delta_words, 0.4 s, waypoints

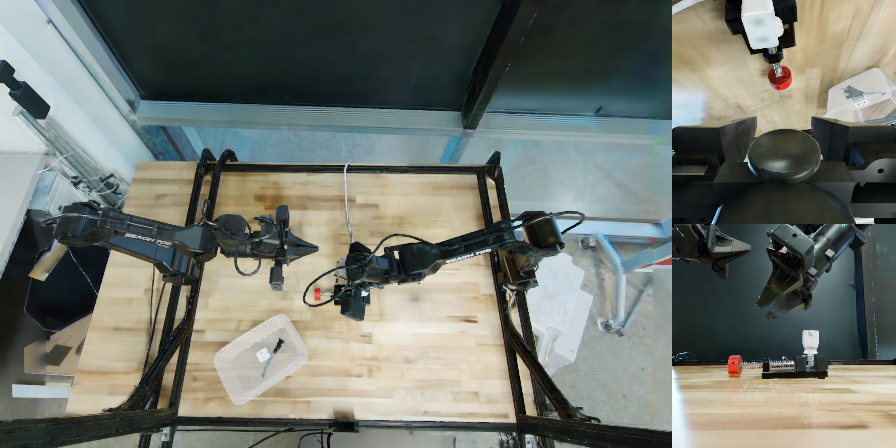R 0 916 246, -68 74 1, -14 -12 -98, 55. Camera 1030, 0 91 42, 100 0 0

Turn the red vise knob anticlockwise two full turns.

done
